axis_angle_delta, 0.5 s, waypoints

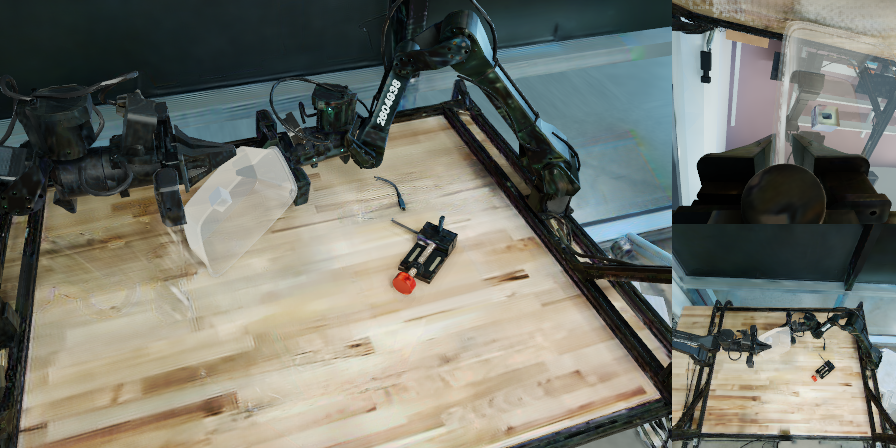R 515 -163 115, 98 17 3, -16 97 -20, 16. Camera 567 582 700, -20 -68 -70, -96 29 -1

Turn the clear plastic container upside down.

position: -3.9 -0.1 -3.3; rotation: 0.11 0.99 -0.13 9.7; gripper: 4.3
